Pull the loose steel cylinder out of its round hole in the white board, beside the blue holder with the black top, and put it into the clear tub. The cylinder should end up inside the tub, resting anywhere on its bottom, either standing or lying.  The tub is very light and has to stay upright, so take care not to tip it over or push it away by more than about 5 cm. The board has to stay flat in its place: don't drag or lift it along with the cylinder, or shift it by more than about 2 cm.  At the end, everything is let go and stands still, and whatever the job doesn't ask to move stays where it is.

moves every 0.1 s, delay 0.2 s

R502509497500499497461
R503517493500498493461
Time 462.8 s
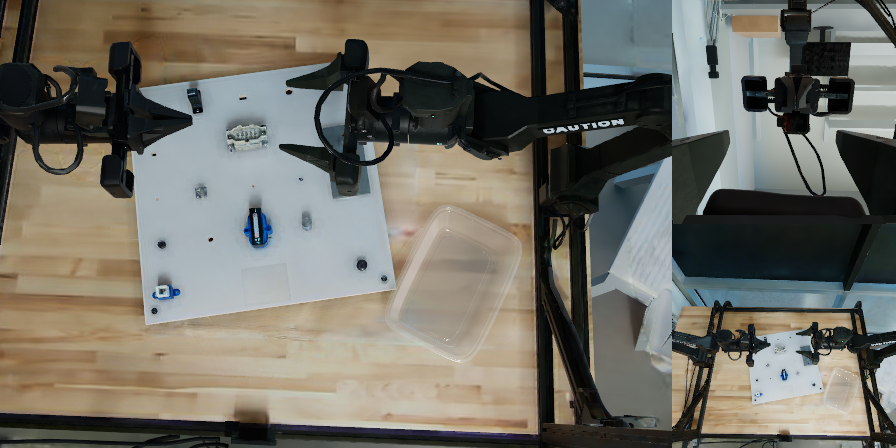C576 R478713336401507507493501400080

R507538485500496486474
R511552479500494481494
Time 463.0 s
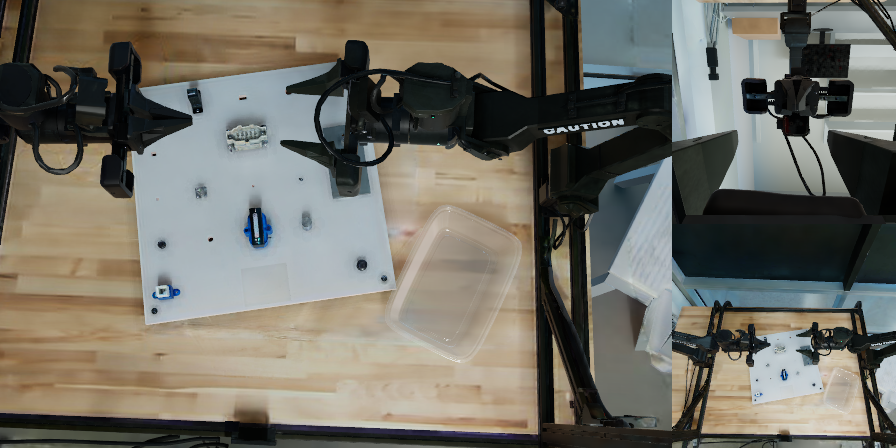C576 R479714336401508507493501400067

R514563476500493476500
R514565475500493475500
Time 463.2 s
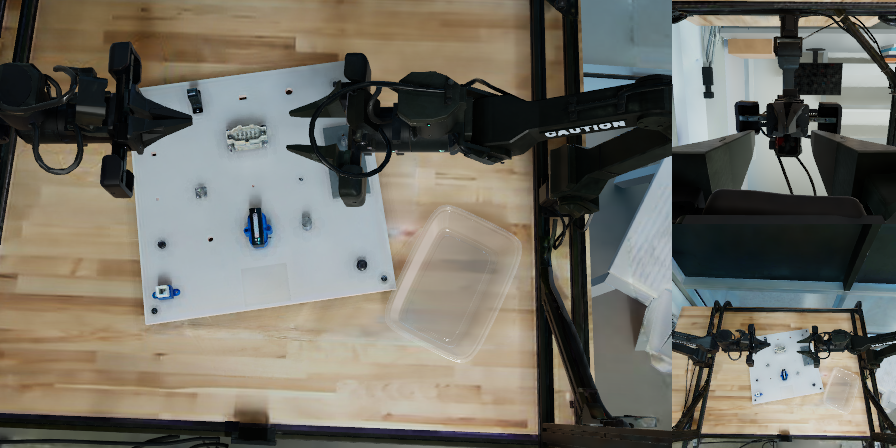C576 R480723332402520504496501400042

R514562476501494476500
R513558478501494478500
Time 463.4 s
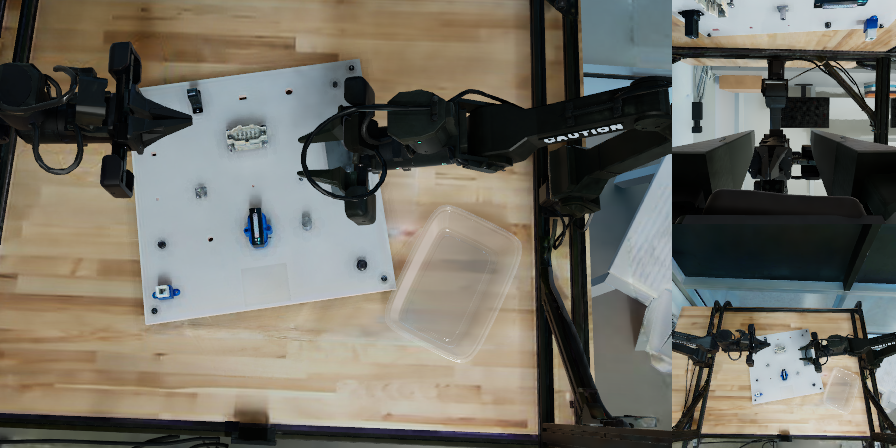C576 R483736327407536499501501400042

R511547482500495482500
R509540486500496485500
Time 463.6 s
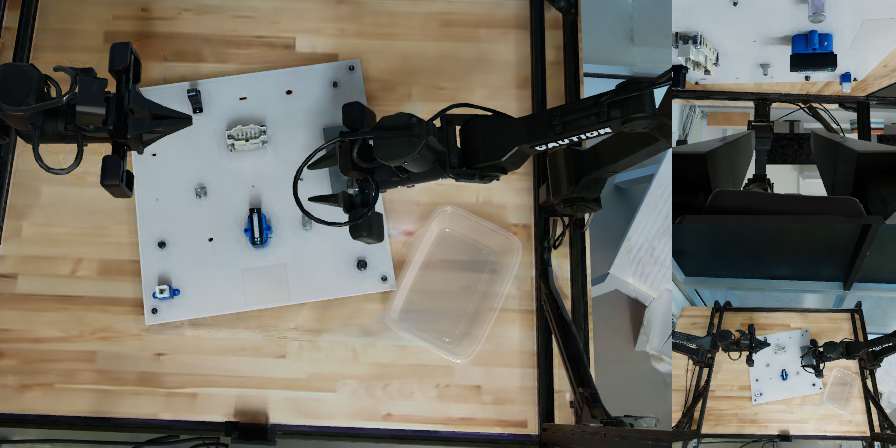C576 R486748322414551496506502400042

R506526490500497491500
R504516493500498494500
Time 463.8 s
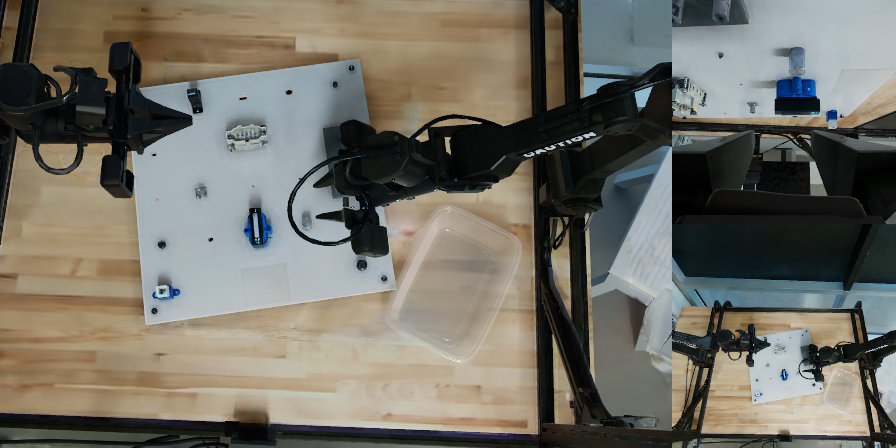C576 R488757319421561493510501400042

R502508497500500497500
R501503498
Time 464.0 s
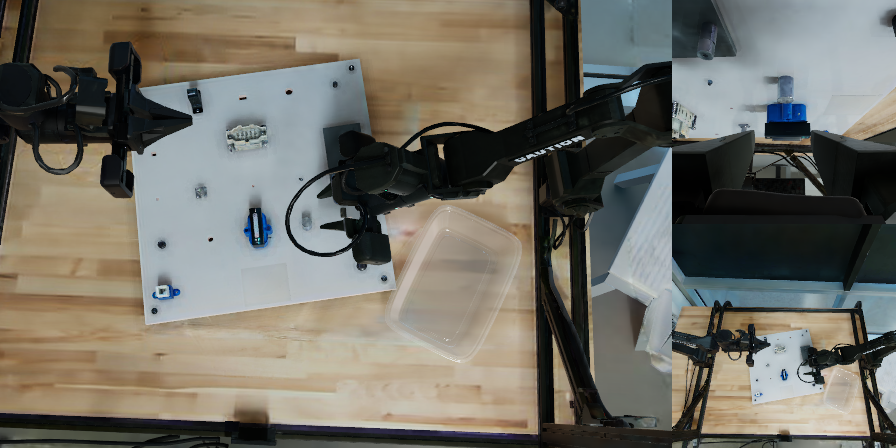C576 R489762317425565492512501401042

R500500500
hold
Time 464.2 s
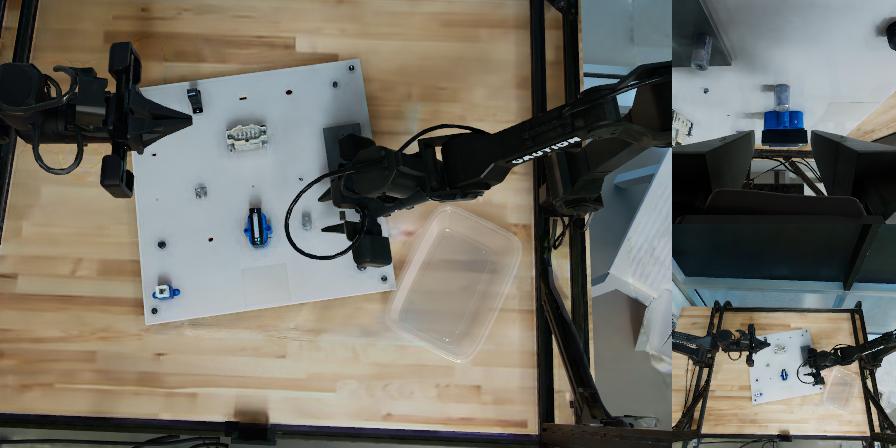C576 R490763316426566491512500401042

hold
hold
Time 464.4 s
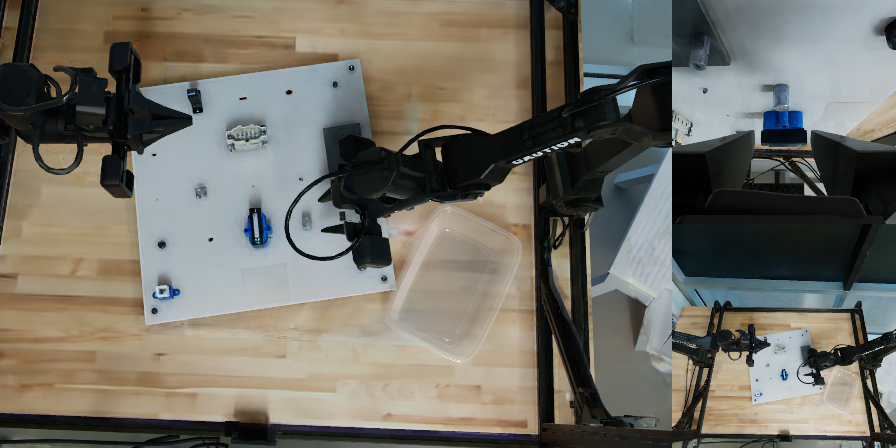C576 R490763316426566491512500401042

hold
R496504499500500495495
R493508498501499491495
R487511498502499485500
R484516498503500481500
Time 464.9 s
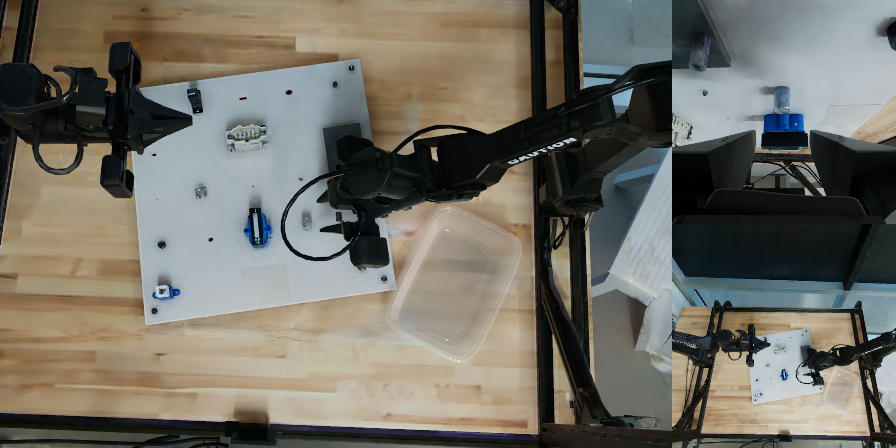C576 R489764316428569492512500401039

R488516498502500482500
R494517499501500485500
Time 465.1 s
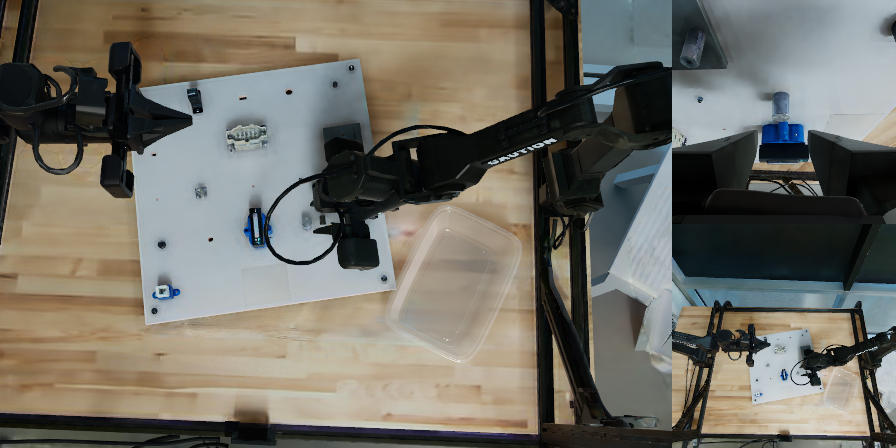C576 R486767316437577493512500401037

R498512499501500492500
R499508500
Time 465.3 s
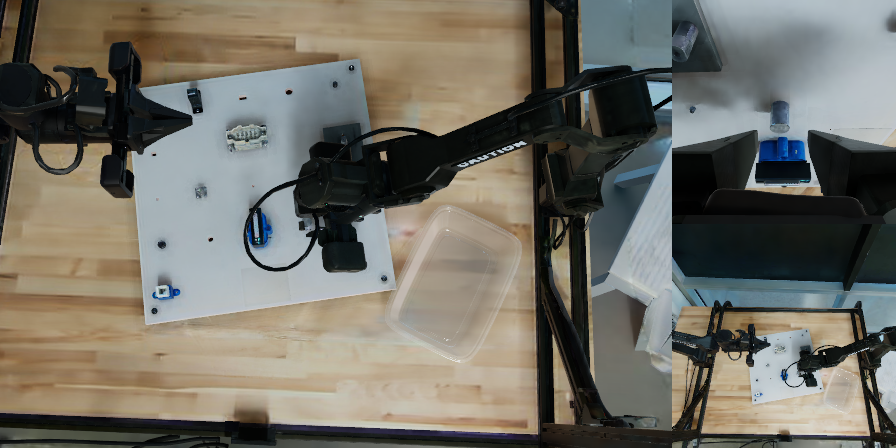C576 R484770315447584494512500401037

R499503500
hold
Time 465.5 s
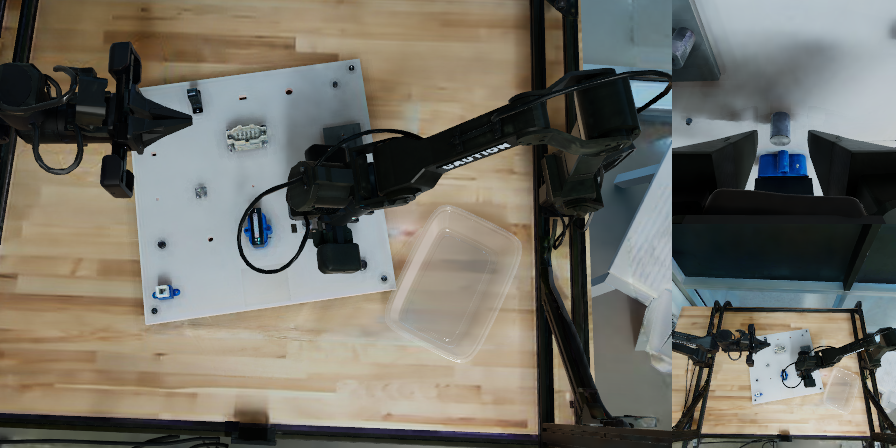C576 R484772315451587494512500401037

hold
hold
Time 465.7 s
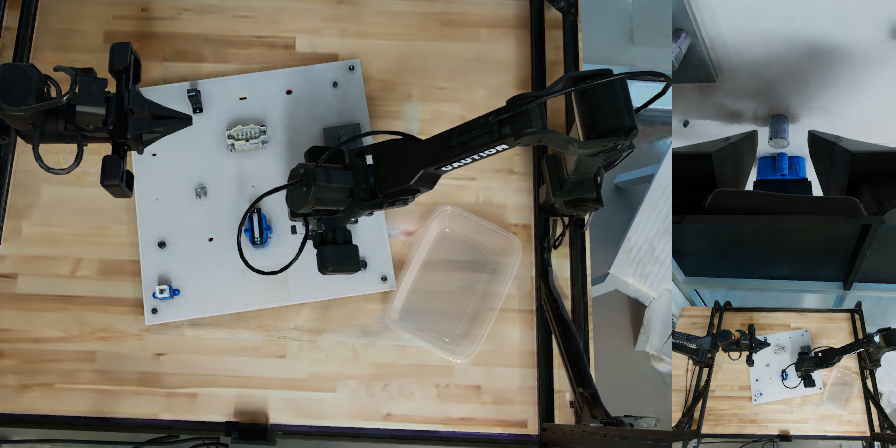C576 R484773315451587494512500401037

R500500500500500500463
R500500500500500500463
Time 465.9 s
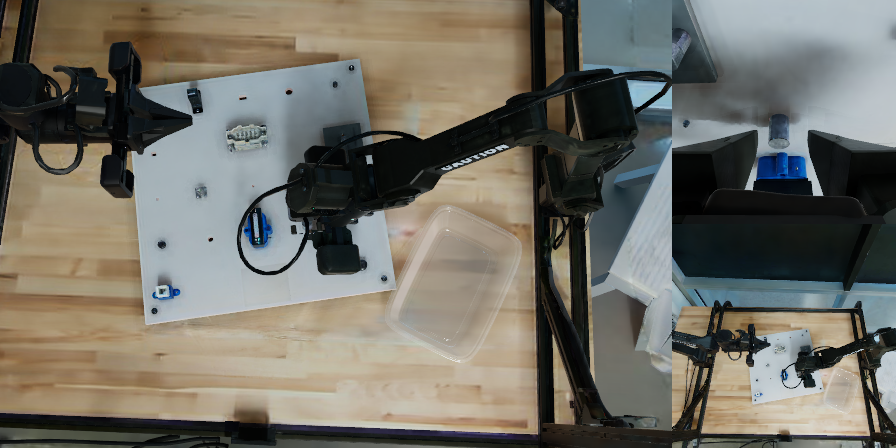C576 R484773315451587494512500401037

R500499500500500500476
R501500499500499500485
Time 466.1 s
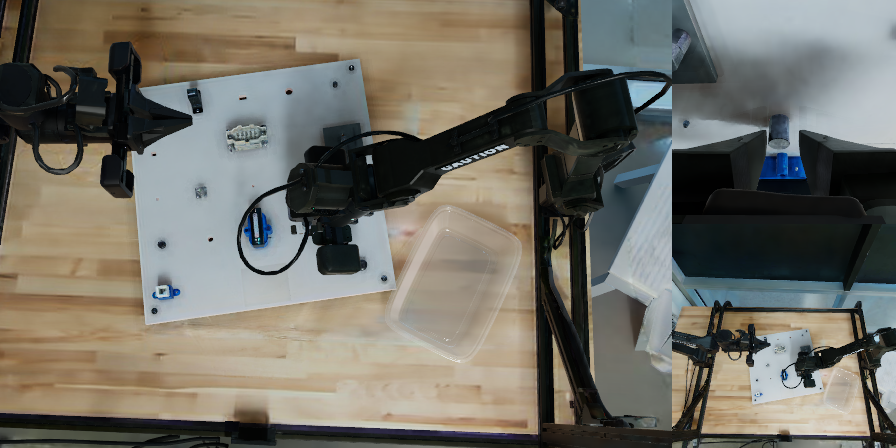C576 R484773315451587495512501401020

R500499500500500500485
R500500500499500500485
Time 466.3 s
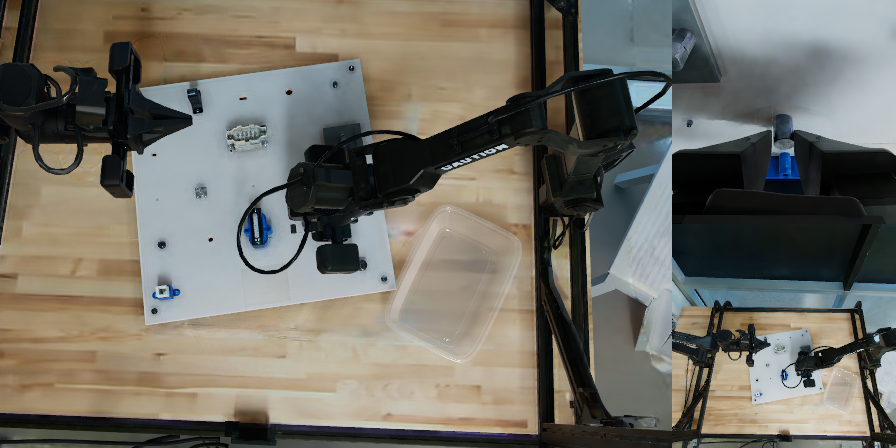C576 R484773316451587495512501401016

R500497499
R501494499
R500486499
R500480499
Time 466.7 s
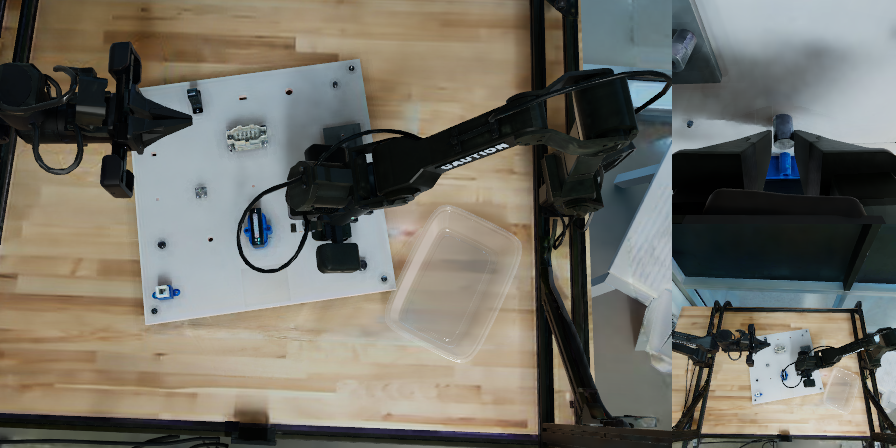C576 R484772316451587495512500401016

R499473500
R499469499
